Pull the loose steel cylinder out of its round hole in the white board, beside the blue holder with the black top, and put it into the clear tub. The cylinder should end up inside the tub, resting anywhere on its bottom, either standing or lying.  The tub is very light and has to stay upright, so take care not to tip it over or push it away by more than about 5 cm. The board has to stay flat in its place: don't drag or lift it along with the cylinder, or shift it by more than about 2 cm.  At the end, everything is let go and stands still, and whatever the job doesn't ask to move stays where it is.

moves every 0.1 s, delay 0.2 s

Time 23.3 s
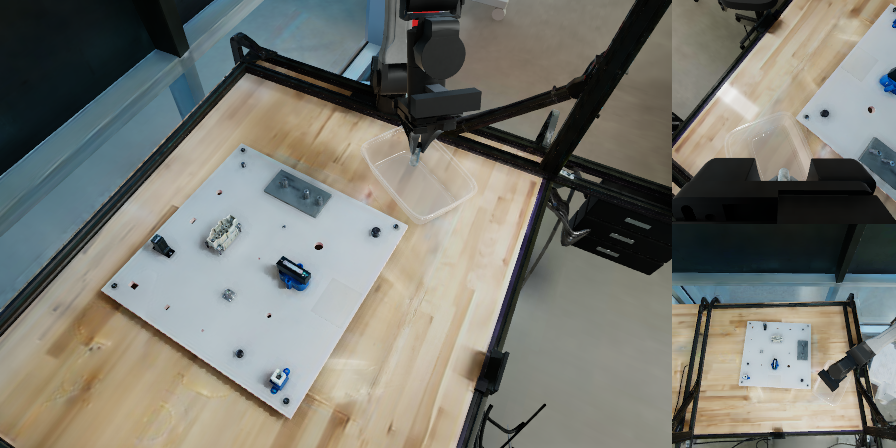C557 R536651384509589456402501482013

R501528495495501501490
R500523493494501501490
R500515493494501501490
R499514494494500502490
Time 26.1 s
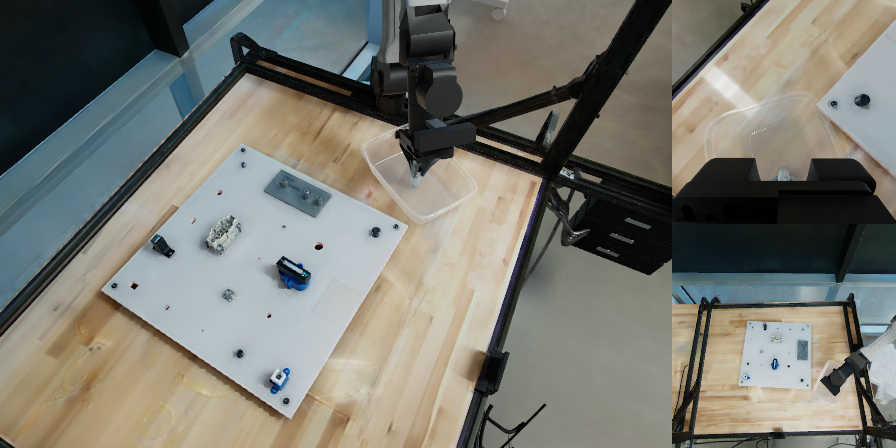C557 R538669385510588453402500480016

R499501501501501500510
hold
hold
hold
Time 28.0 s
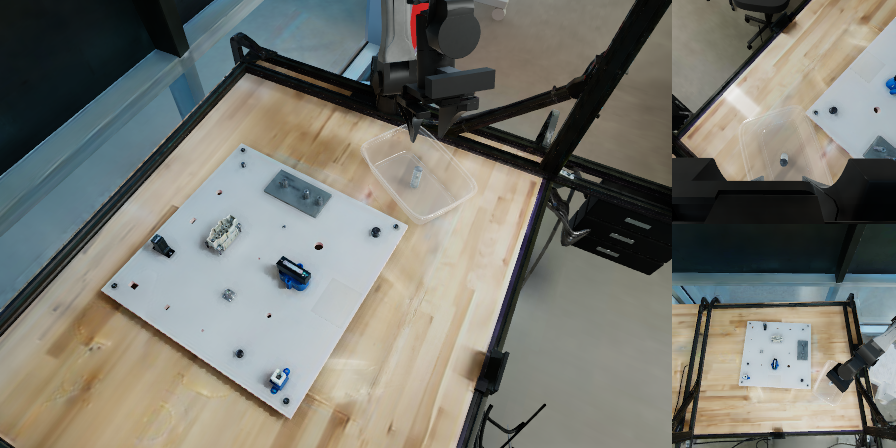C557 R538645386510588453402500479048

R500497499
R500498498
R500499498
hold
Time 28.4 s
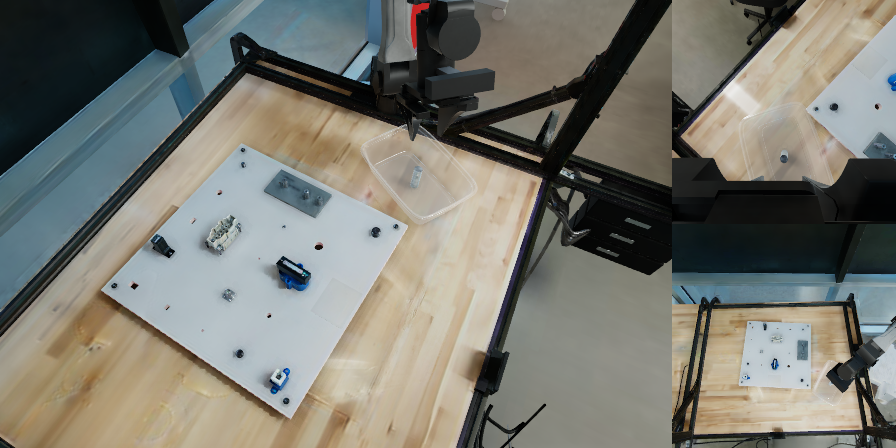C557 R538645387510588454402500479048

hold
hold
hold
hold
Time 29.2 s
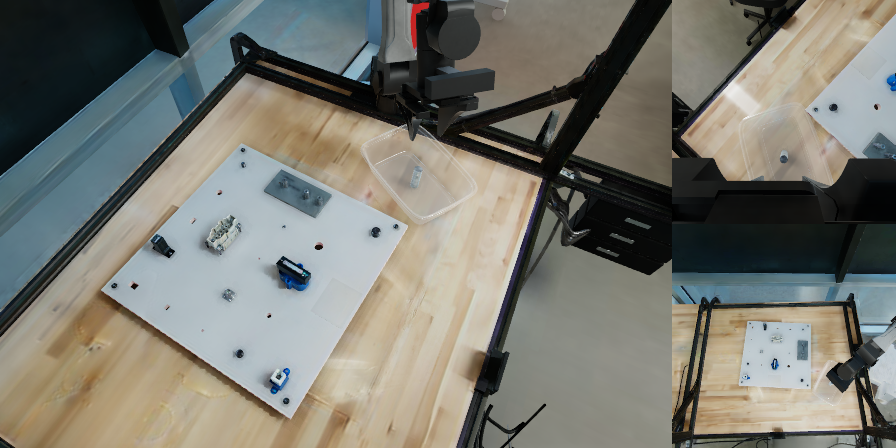C557 R538644386510588454402500480048

hold
hold
hold
hold
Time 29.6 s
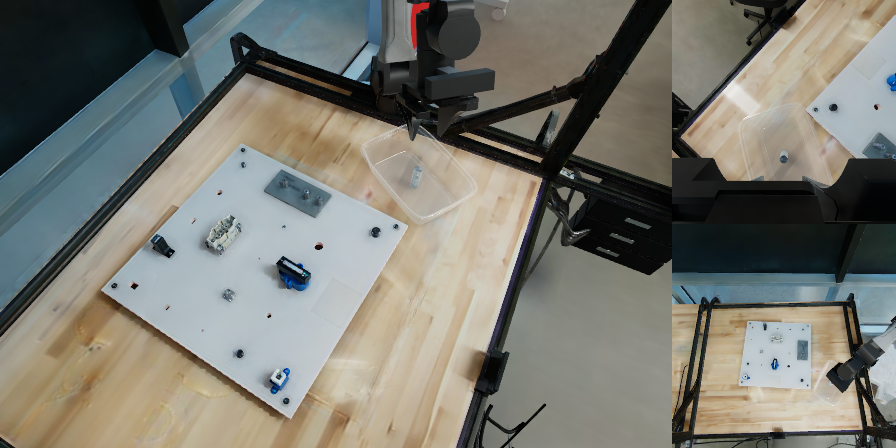C557 R538644386510588454402500479048

done
